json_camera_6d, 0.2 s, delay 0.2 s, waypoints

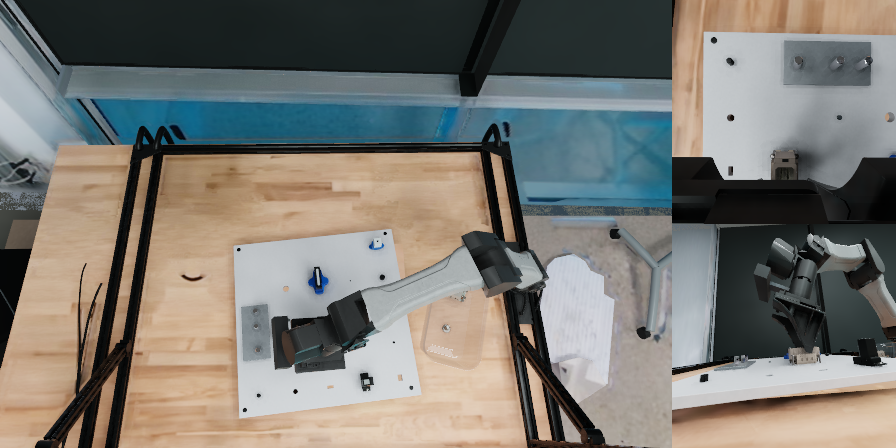R -16 261 969, -34 40 85, -13 -91 38, 52. Camera 1057, 1 -40 -92
{"arm": {"position": [-0.016, 0.261, 0.969], "rotation": [-0.931, -0.025, -0.365, -0.127, -0.914, 0.385], "gripper": 0.052}}

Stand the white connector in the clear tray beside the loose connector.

{"arm": {"position": [-0.018, 0.264, 0.975], "rotation": [-0.928, -0.029, -0.372, -0.126, -0.914, 0.386], "gripper": 0.052}}
